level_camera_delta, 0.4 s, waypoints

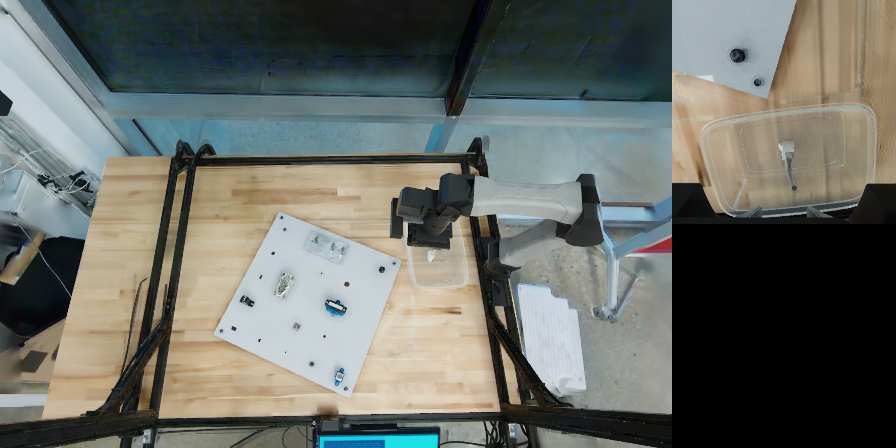R 267 916 349, -4 100 1, 9 0 100, 39. Camera 1063, 1 92 39, 100 -1 0

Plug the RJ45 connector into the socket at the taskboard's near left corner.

R511506499499500494501
